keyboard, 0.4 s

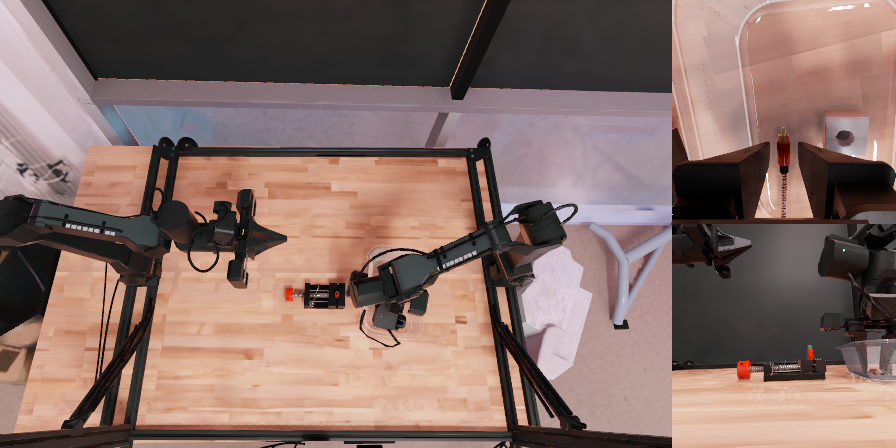R 157 1030 251, -9 99 7, 97 11 -23, 22. Camera 1046, 4 92 40, 100 -5 0

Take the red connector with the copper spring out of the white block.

> x22
